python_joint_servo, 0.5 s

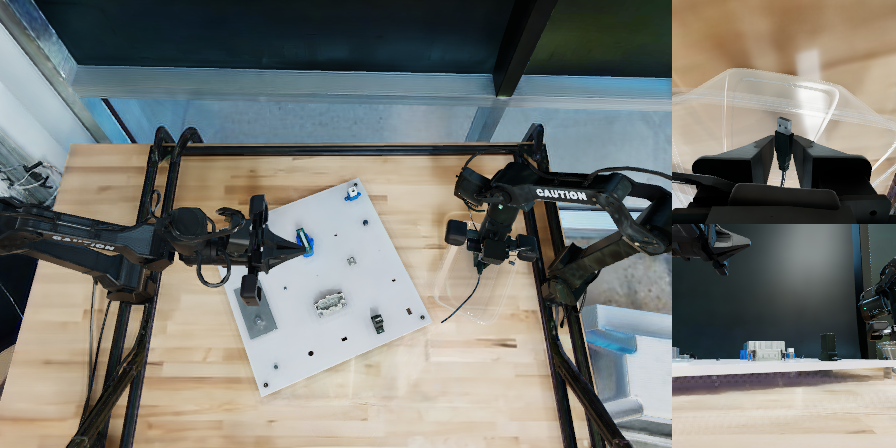R joints -42 82 39 -56 -20 -119, 159 -67 29, 9 38 -92, -97 26 1, 16. Camera 476 293 1029, 0 -42 -91, -100 1 -1
arm.servo_j([-0.739, 1.437, 0.672, -0.980, -0.353, -2.080])
arm.gripper.move(0.016)

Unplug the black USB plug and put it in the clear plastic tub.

arm.servo_j([-0.737, 1.467, 0.645, -0.919, -0.353, -2.080])
arm.gripper.move(0.000)
